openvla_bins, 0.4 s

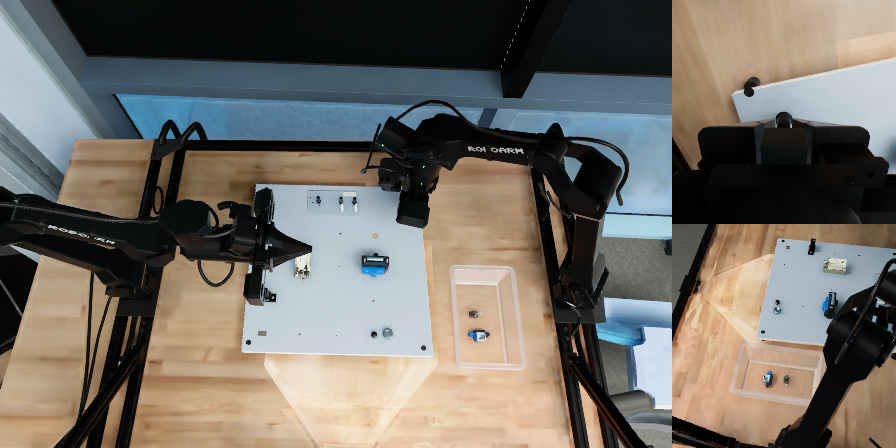R 163 -54 1053, -8 40 91, -21 89 -41, 14. Camera 1004, -1 -42 -91

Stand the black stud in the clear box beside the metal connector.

149 152 102 129 125 121 0
